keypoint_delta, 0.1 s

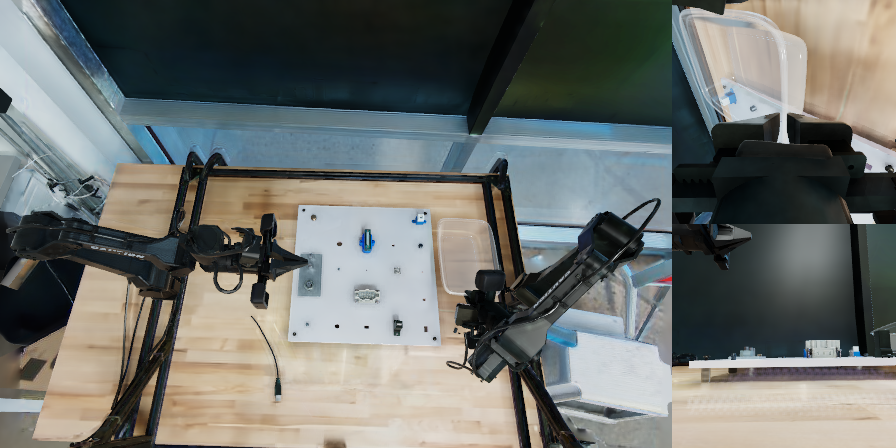R 328 911 230, -18 74 65, -6 65 -76, 6. Camera 1018, 1 91 42, 100 -1 0

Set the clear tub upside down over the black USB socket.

R479452508486514482482503490
